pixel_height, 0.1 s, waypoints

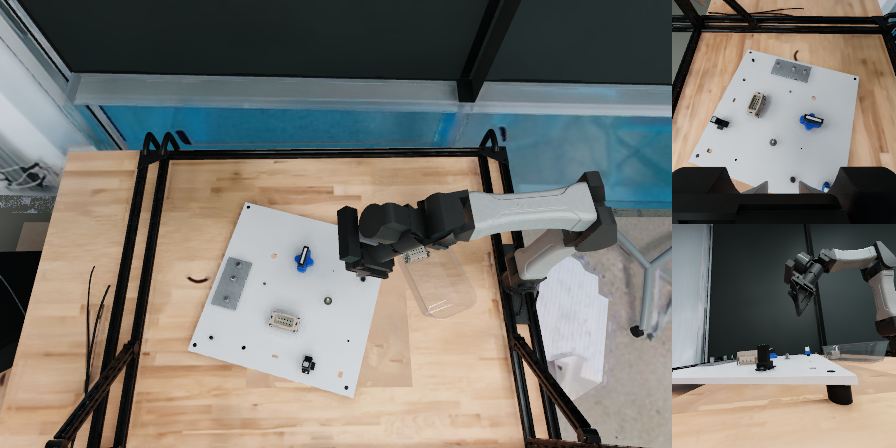R 61 858 285, -63 78 -4, -5 1 100, 36. Camera 1057, 1 92 40, 100 -1 0

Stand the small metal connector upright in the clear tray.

R350280143503499470500
